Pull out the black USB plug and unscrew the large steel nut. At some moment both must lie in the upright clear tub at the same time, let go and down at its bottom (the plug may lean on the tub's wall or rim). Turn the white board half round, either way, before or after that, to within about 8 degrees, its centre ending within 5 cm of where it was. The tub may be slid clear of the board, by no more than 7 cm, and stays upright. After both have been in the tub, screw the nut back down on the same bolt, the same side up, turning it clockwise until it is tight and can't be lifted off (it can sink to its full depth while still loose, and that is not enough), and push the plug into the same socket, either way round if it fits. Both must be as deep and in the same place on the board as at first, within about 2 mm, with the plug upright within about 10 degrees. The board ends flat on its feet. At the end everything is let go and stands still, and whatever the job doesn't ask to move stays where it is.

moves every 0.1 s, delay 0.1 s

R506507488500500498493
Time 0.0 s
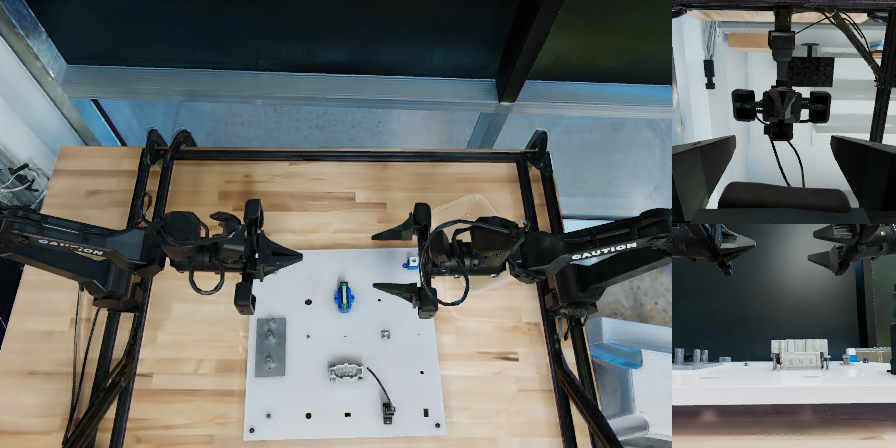C564 R513694325401511501499505400080

R513515477500500496493
R516520473499500495495
R516519473499500496492
R516518473499500496493
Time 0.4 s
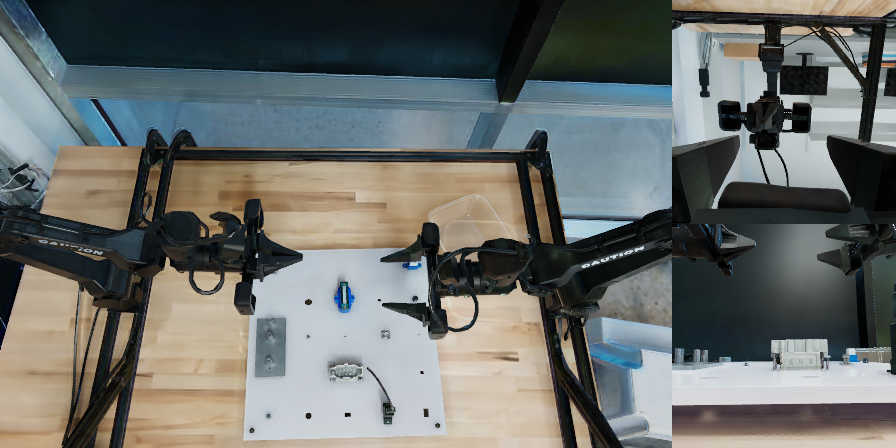C564 R519701314401516500501505400071

R515519473500500495500
R515518474500500496492
R516519473499500496492
R516520473499500495495
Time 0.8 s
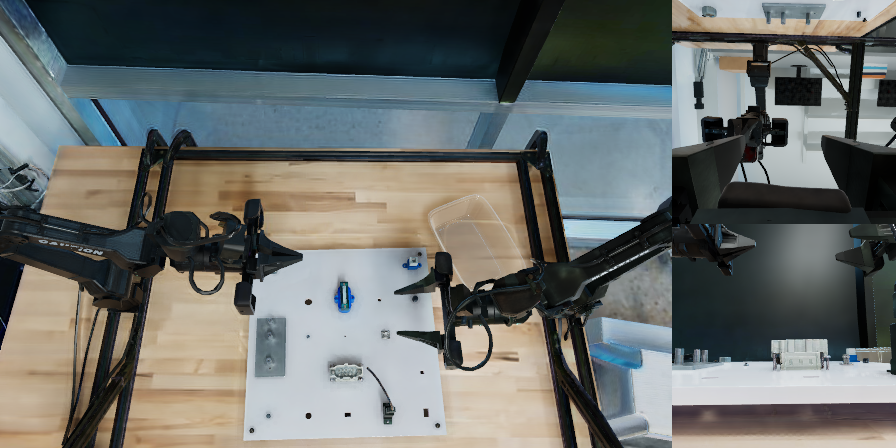C564 R525707303402521499502505400060

R515519473499500495492
R515519473500499495492
R515519474500500496495
R512521473499500495492
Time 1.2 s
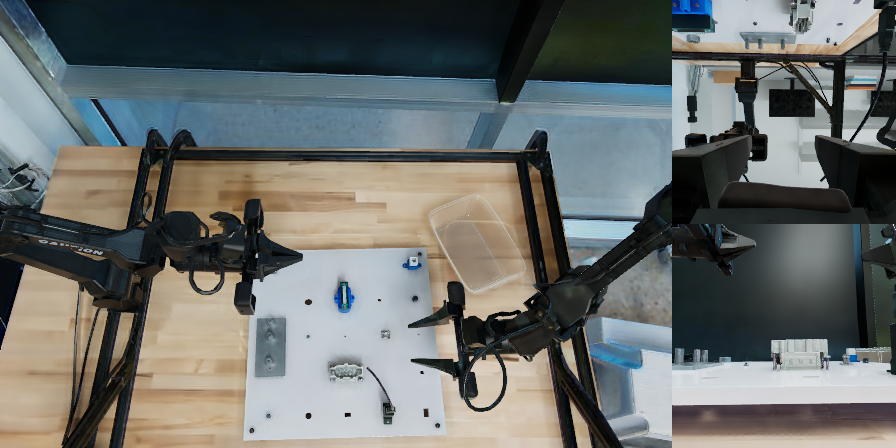C564 R531715291404527498503505400053

R511523472499500495492
R507517478499500496495
R501520480500500495494
R495524479500500494494
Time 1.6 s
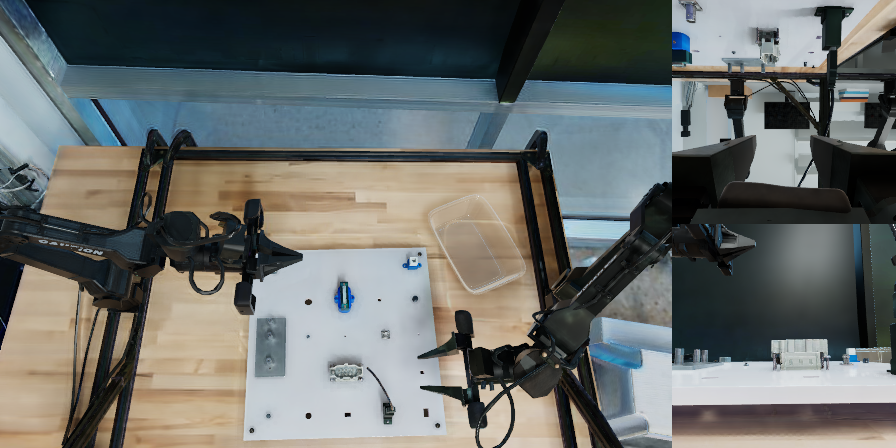C564 R533722282406533498504504400044

R494525478500500493500
R496514486500500496500
R495512491500500497494
R493512491500500497494
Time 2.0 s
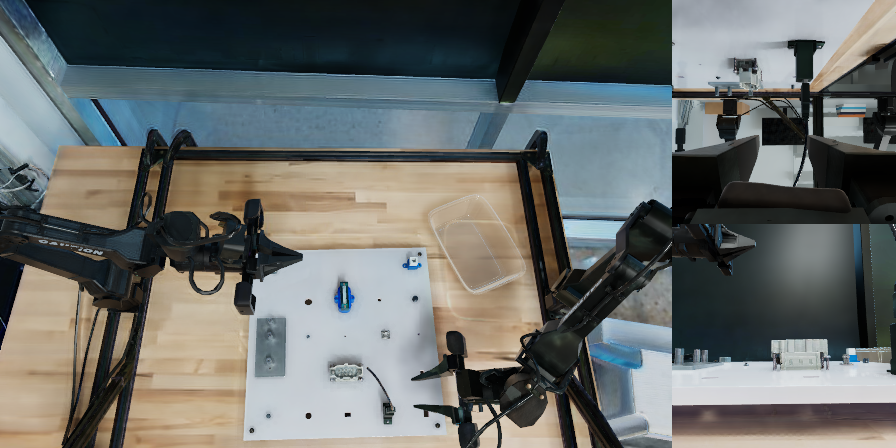C564 R531730275408540498504503400038

R492513491500501497500
R493510493500501497500
R495508495
R496507497501500498500
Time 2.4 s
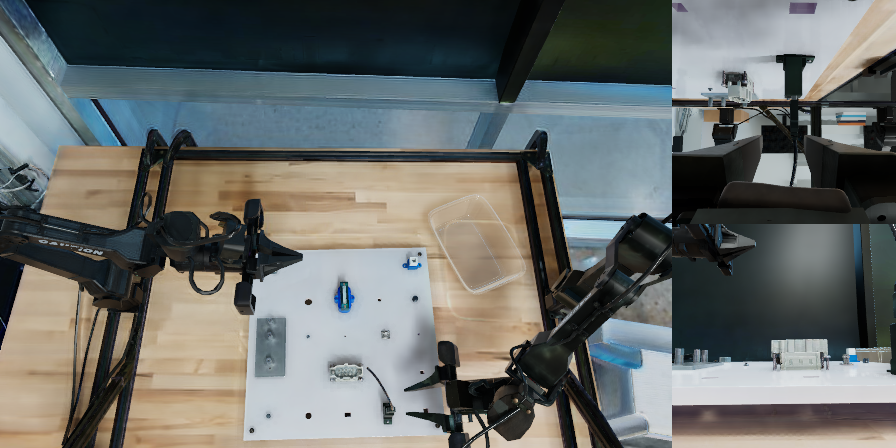C564 R528734272410543498504503400035

R497506497
R497505497
R497505497500500499500
R497505498
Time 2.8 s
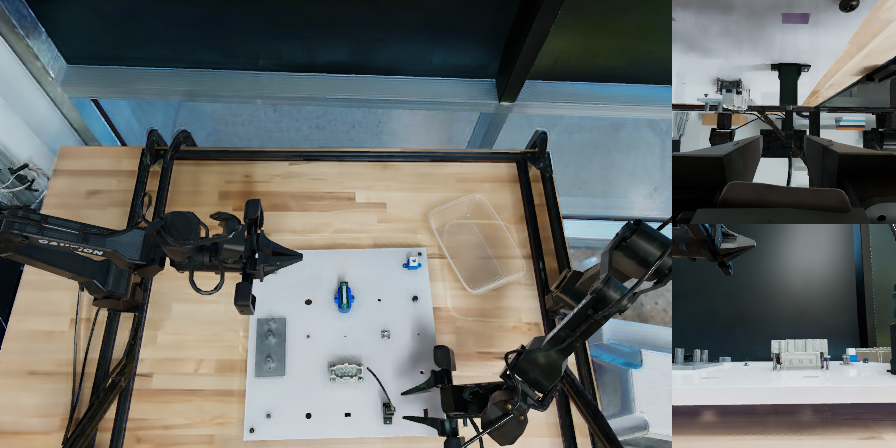C564 R527736271410545498504504400035

R498504498
R499503499
hold
hold
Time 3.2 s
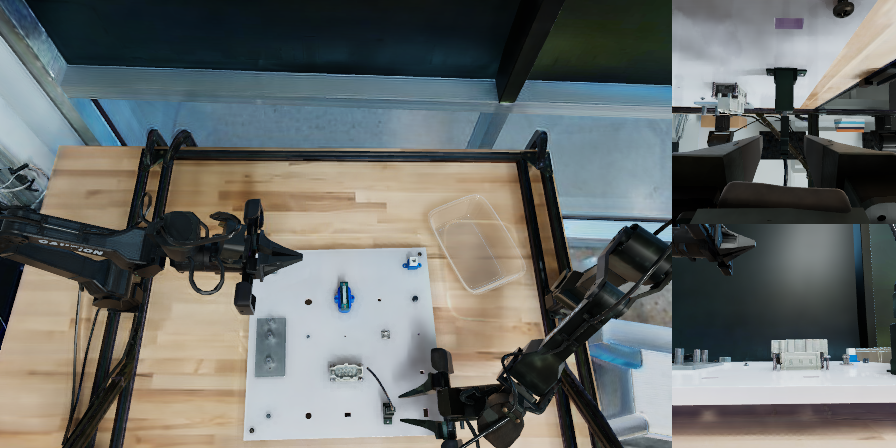C564 R527737270411545498504504400035

hold
R495503500500501499500
R491504500
R490504500
R495503500
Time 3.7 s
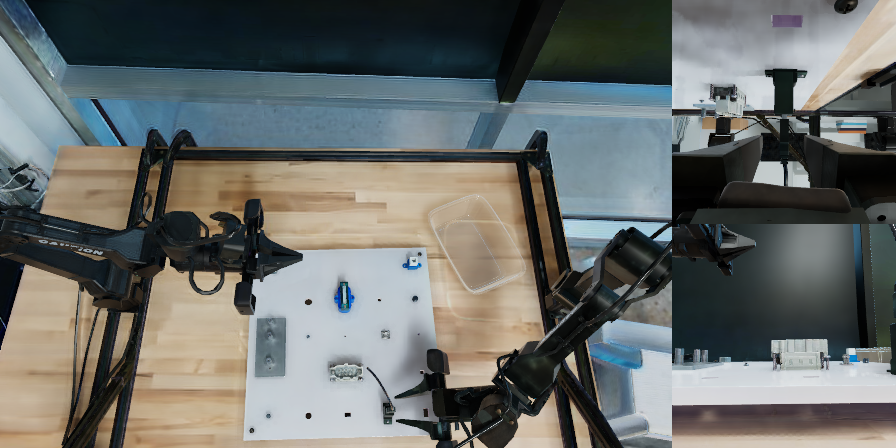C564 R524739270411546499503503400035

R496502499
R495503500
R494503500
R494503499
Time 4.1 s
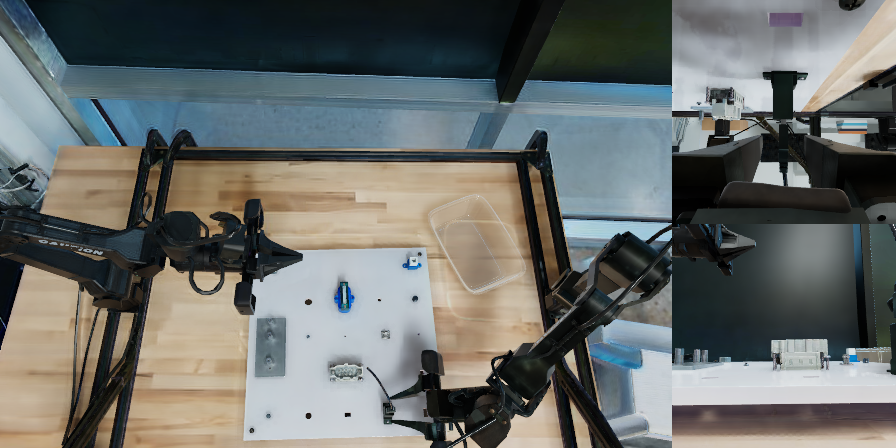C564 R522740270411546499503503400035

R494503500
R495503500
R498501500500500499466
R499500500500500500466
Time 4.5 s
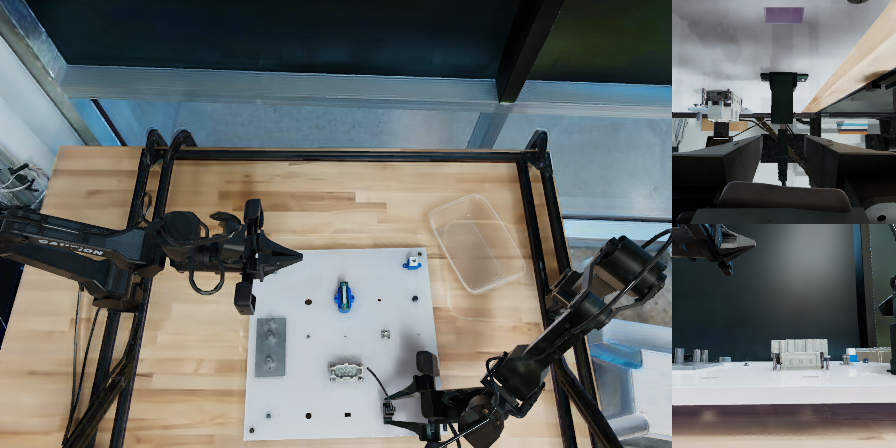C564 R520741270411546499503503400021

R500500500500500500479
R500500500500500500494
R500500500500500500494
R500500500500500500494
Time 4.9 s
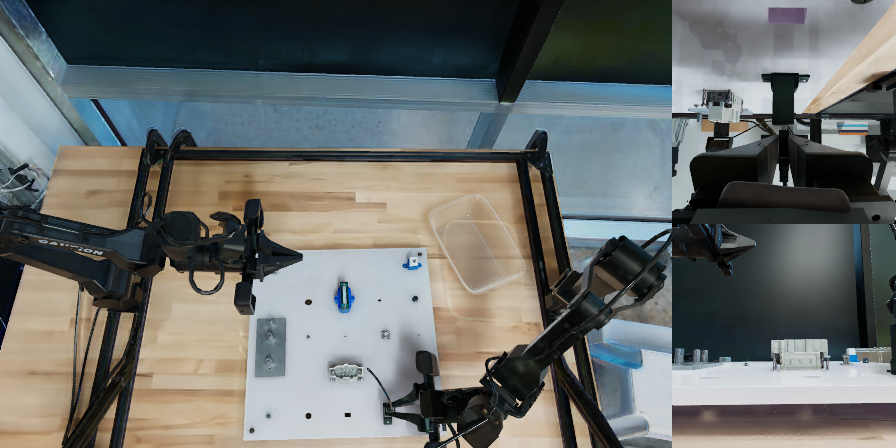C564 R520741270411546499503503400007

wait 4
R500499500
R499497500
R499497500
R500496500
R500496500
R499496500
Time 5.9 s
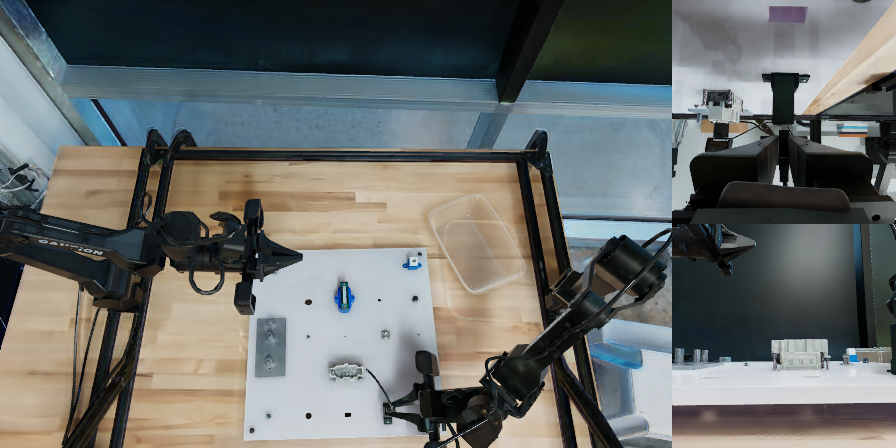C564 R521741270412547499503504400007

R499496499
R499496499
R499495499
R499495499
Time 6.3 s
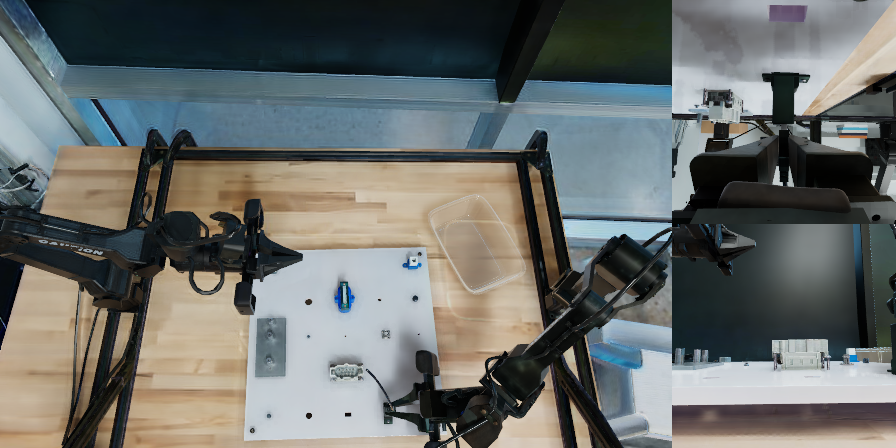C564 R521741270412548499503504400007

R499496500
R499495499
R499494499
R499495500
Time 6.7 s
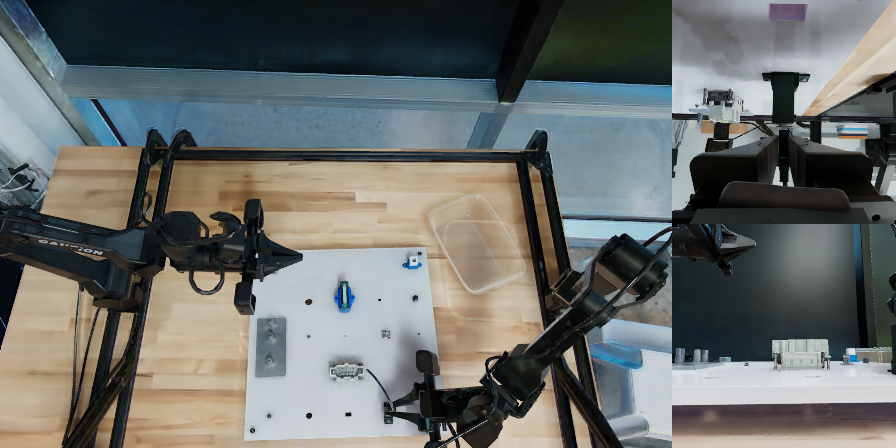C564 R521740270412548499504504400007

R499495499
R498495499
R498495499
R498495499
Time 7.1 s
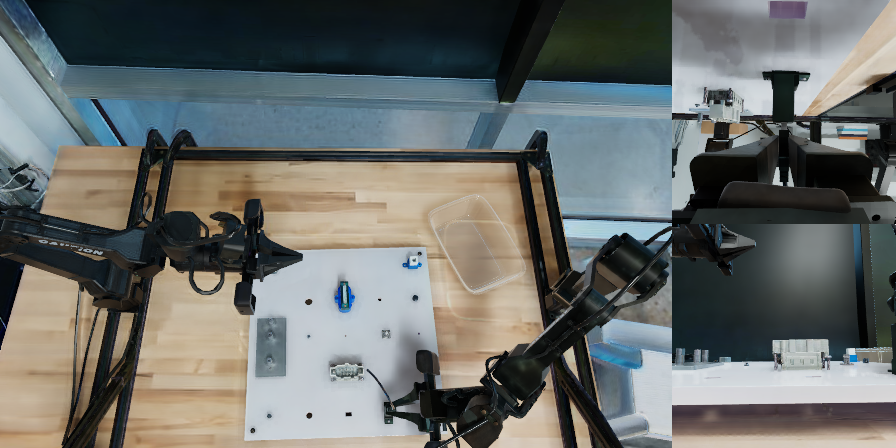C564 R521740270412548499504504400007

R499495499
R499495499
R498494499
R499495499
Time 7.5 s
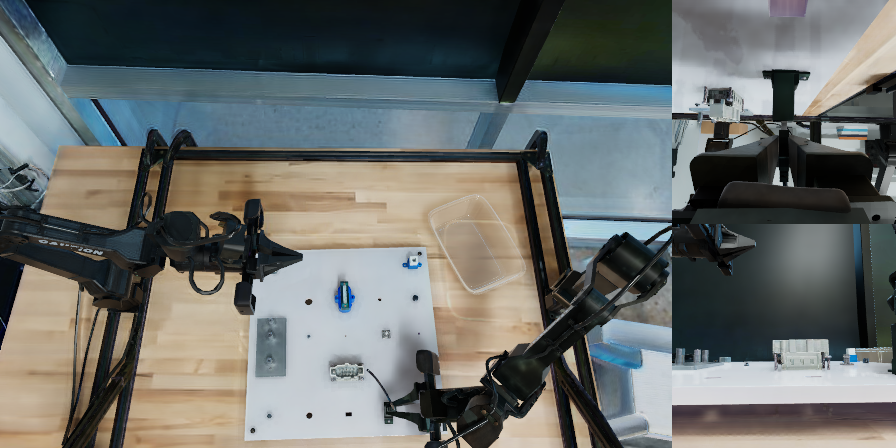C564 R521740270412548499504505400007

R499494499
R499495499
R498494499
R498494499
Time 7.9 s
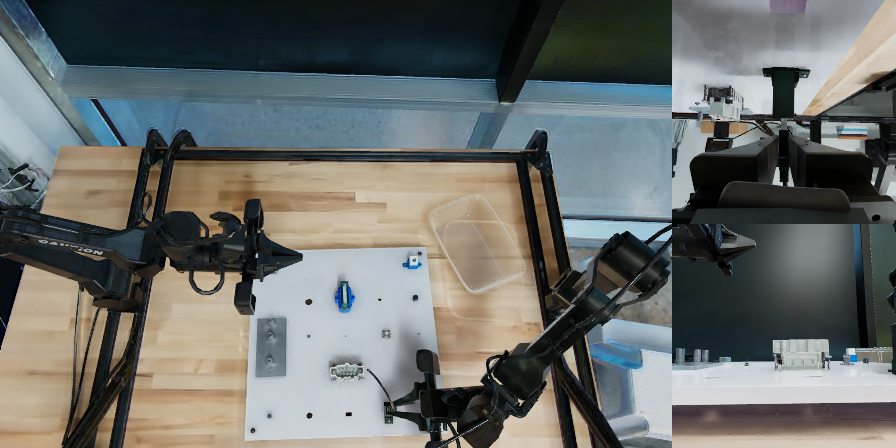C564 R521739270412548499504504400007

R499494499
R499493499
R499490499
R499490500
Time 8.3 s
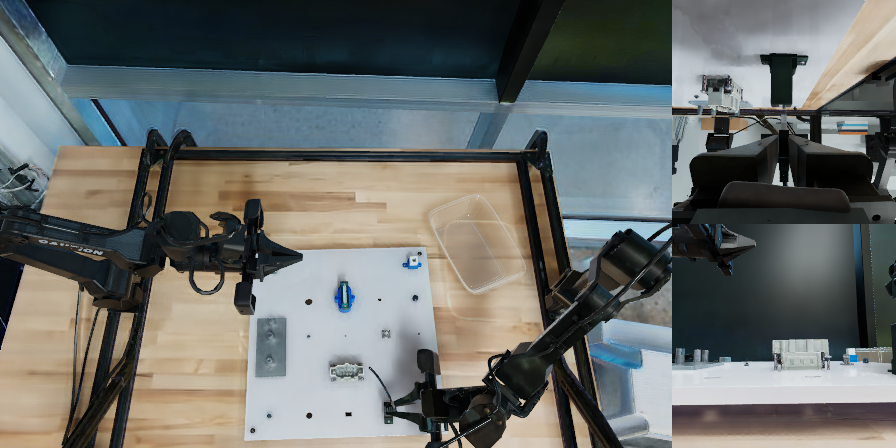C564 R520735270411546498503503400007

R500490501
R500488500
R500493500
hold
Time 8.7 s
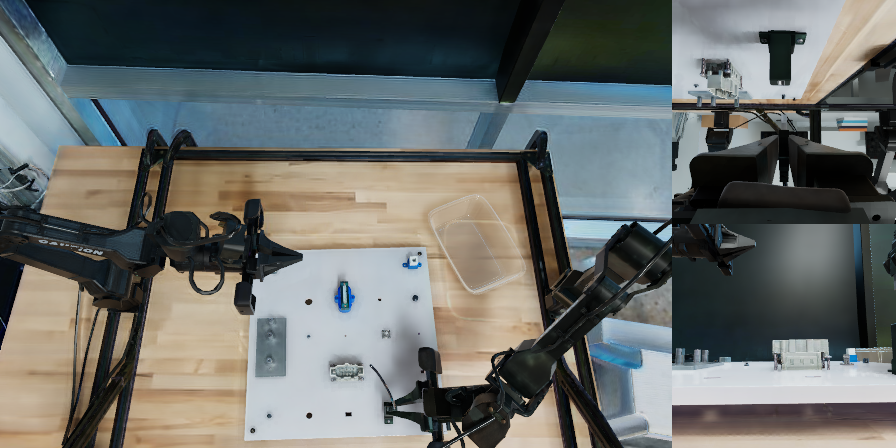C564 R520731270411546498503503400007

hold
hold
hold
hold
R501502500
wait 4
R507500514498504497494
R513499528496509493494
R513498529495509493494
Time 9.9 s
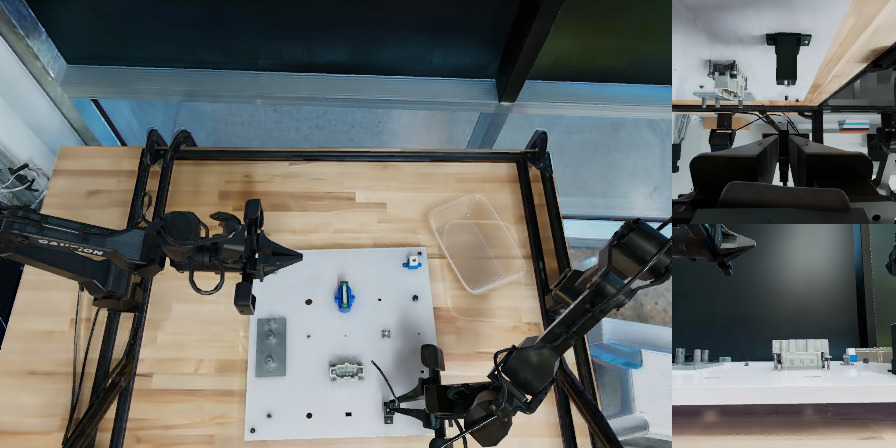C564 R523732275413550502498501400007

R514498528495509493494
R515497531495510493494
R514498528496509493494
R514499528495509493494
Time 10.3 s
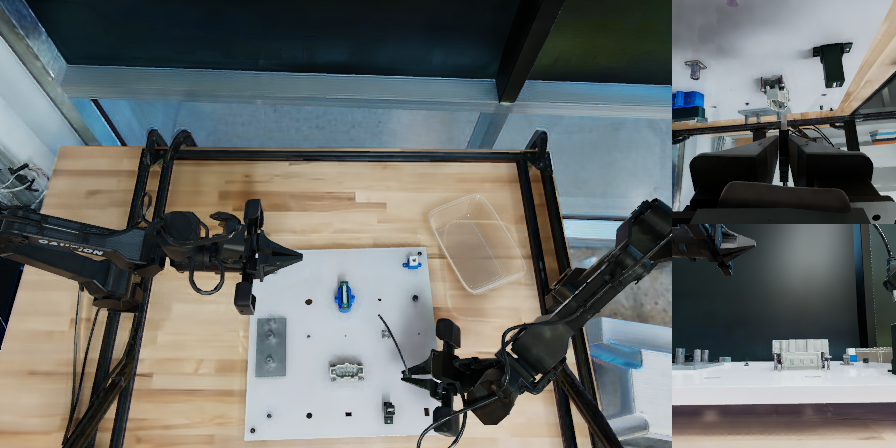C564 R529731287420559510484495401007

R515499531495510493494
R513499528495510494494
R514500528495509494494
R516500530495510493494
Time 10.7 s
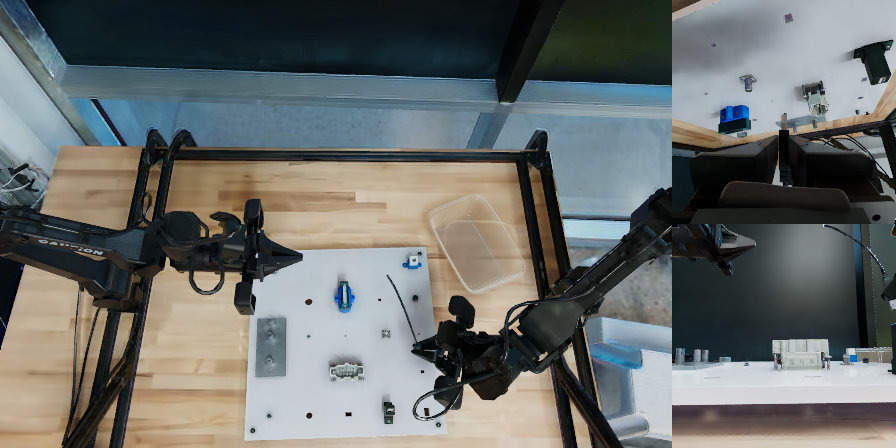C564 R535730297427566516471491405007

R514501528496509493494
R513501528495509493494
R515502531495510493494
R514503528496509493494
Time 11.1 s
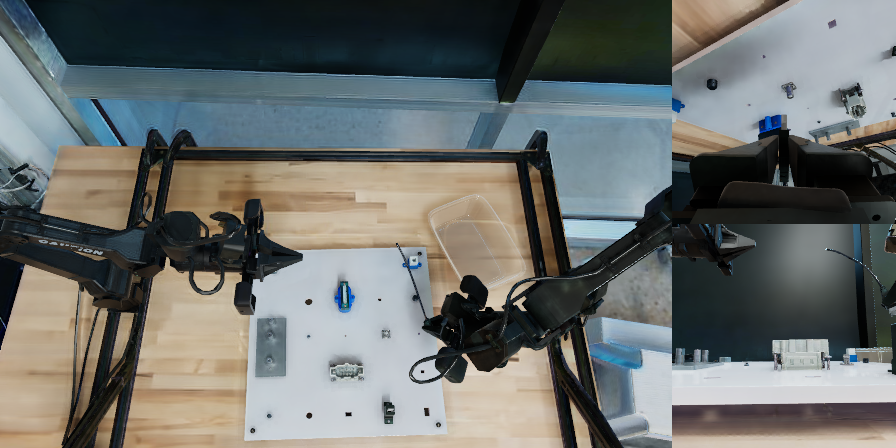C564 R541731310437575521457488411007

R514503527495509494494
R515503530495510493494
R514503528496510493494
R514503528496510493494
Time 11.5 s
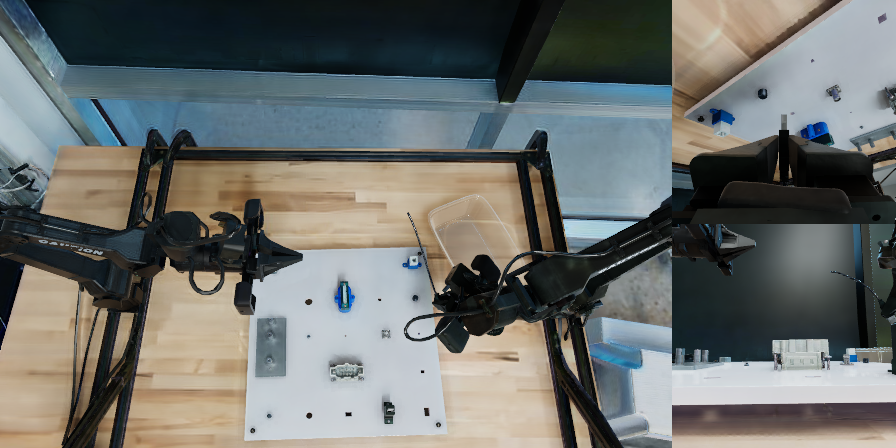C564 R547733321448582524444488418007

R515503530495510494494
R514503528495509494494
R514503527495509493494
R516503530495510493494
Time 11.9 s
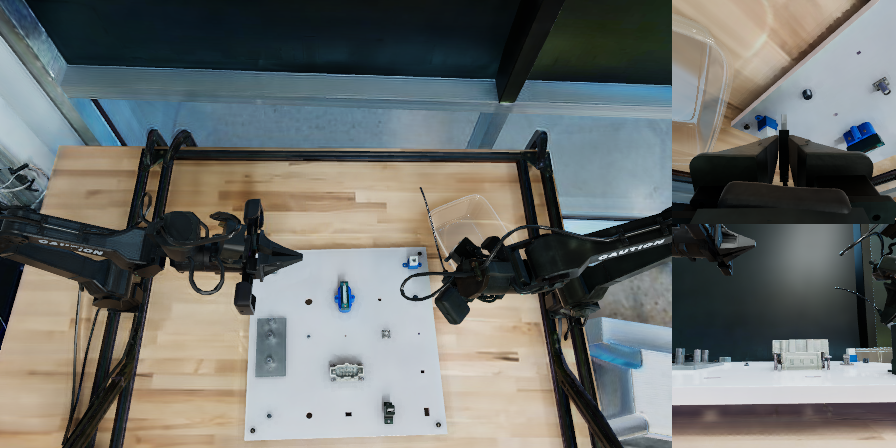C564 R553734332459588524432488428007

R514503528496509494494
R514503528496509494494
R515503530495510493494
R514503527496509494494
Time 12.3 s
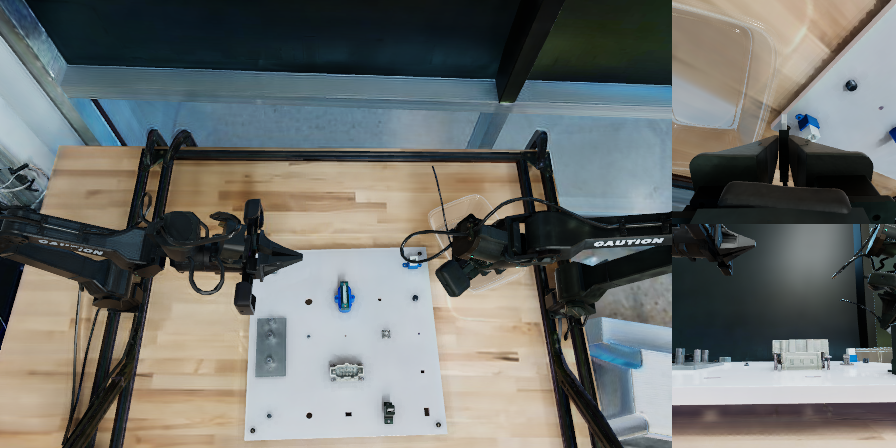C564 R560735344471593523421490439007

R514505527496509494494
R514507528496509493494
R513506527496509493494
R507503515497505496494
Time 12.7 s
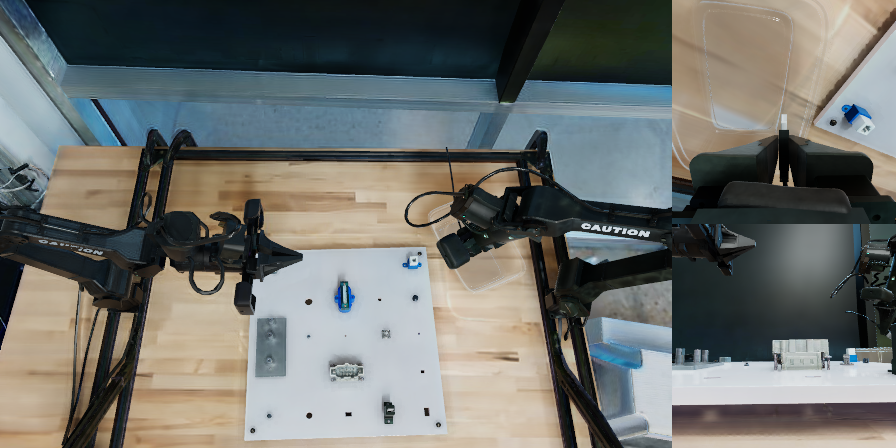C564 R565738354482596521414495450007

R505503512498504498494
R506505512498504498494
R507506514498504497494
R505505511499503497494
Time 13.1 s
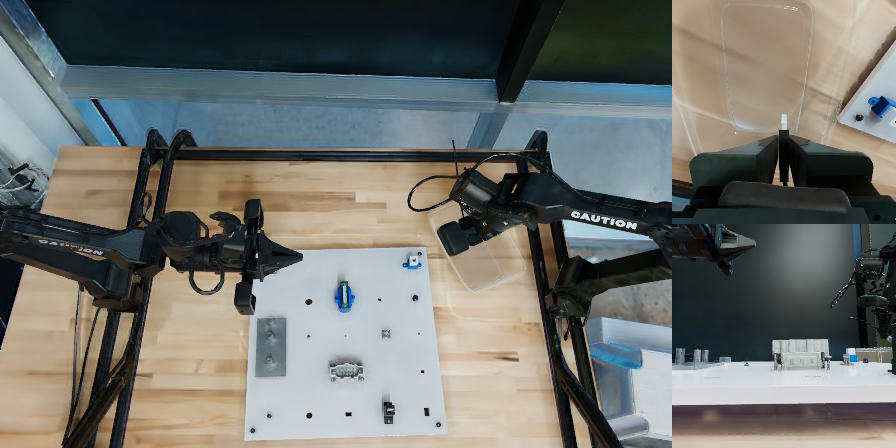C564 R568740359487597518411497455007

R504503509499503498494
R503502507
R502502506499502499494
R502502505
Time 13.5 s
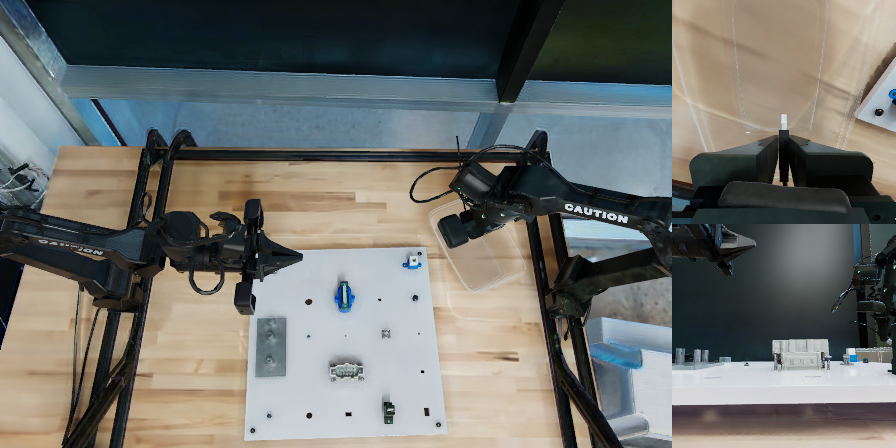C564 R570741362490598517409498458007

R502501506499502499494
R502502506
R501502504500501499494
R501501502
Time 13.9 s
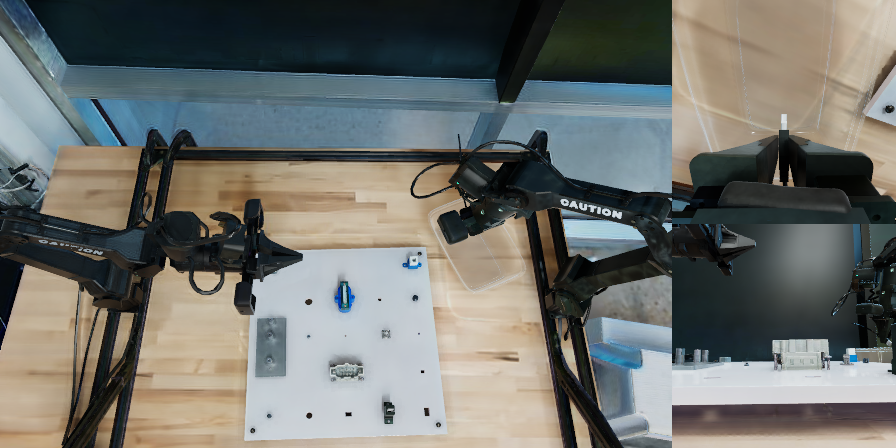C564 R571742364492598516408499460007

hold
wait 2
R499511501
R499521501
R499522501
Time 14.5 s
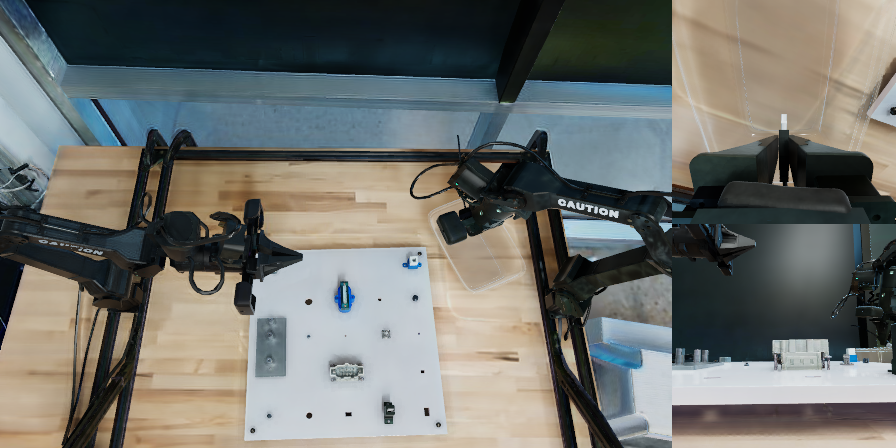C564 R571746364492598516408499460007

R499518501
R499514501
R500512500
R500510500
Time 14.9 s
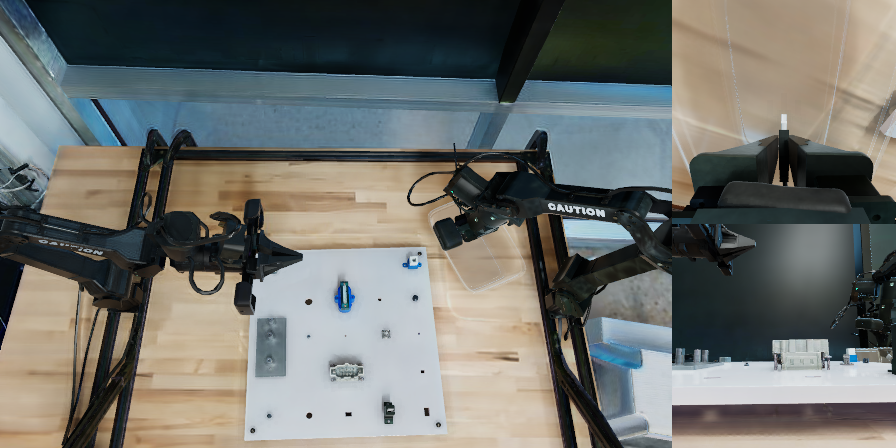C564 R570752364492598516408499460007

R500508500
R500505501
R500505501
R500506500
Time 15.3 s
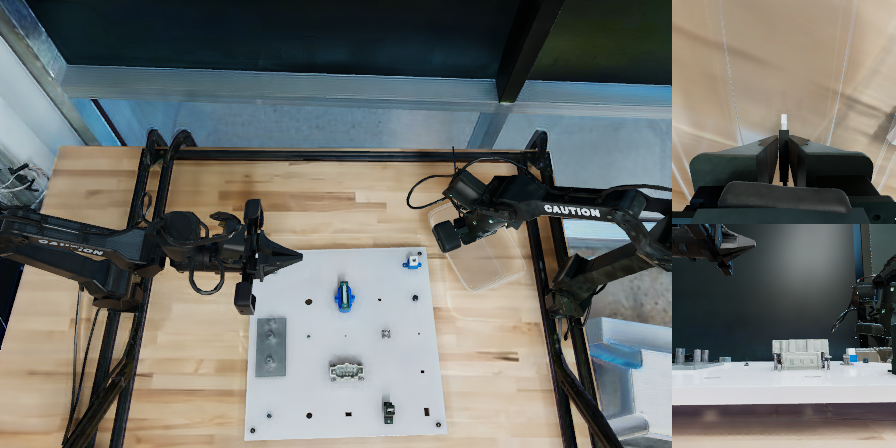C564 R570755364492598516408499460007

R499506500
R500505501
R500502501
hold
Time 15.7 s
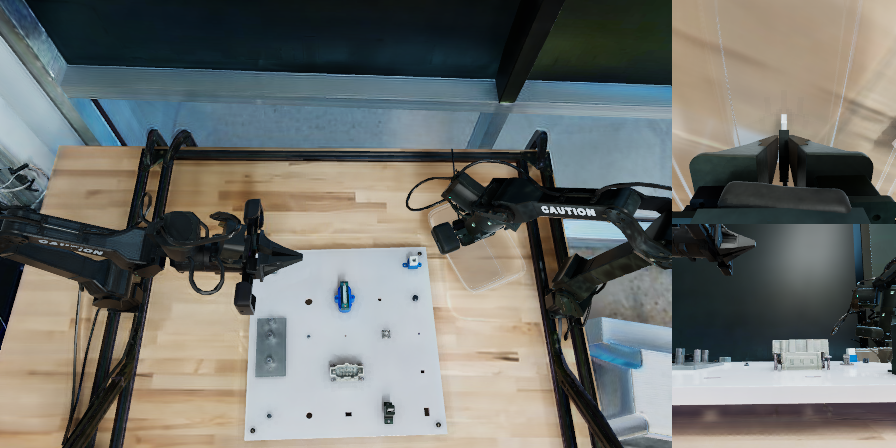C564 R570757364492598517408499460007

R500500500500500500522
R500500500500500500522
R500500500500500500517
hold
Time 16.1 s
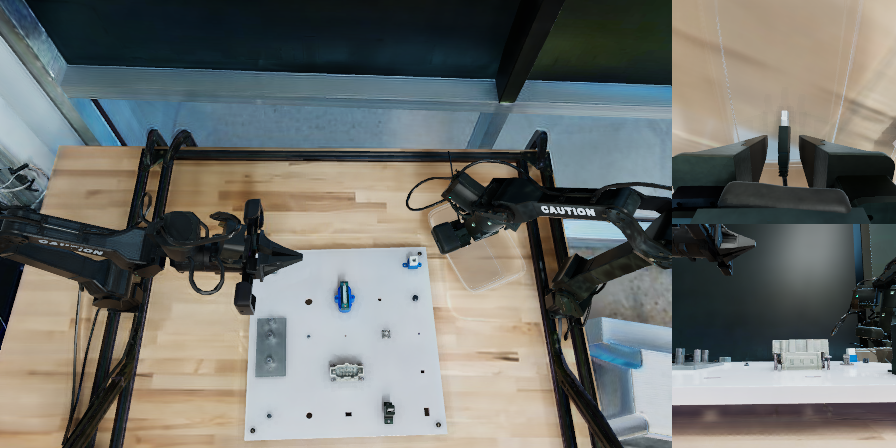C564 R570757364492598517408499460028

hold
hold
hold
R500500500
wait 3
R502477495
R504454490
R499453484499504500500
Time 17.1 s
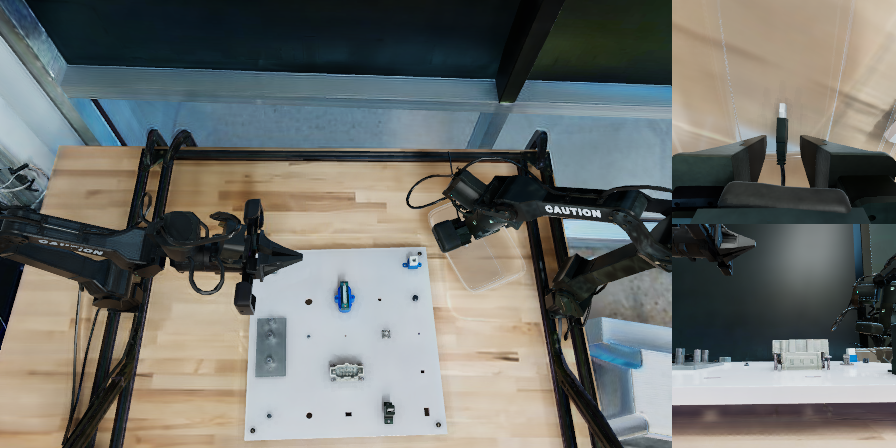C564 R571748362492598516409500459028

R493465480498507500500
R483480476497513501505
R478489473497517502505
R486497483498512501500
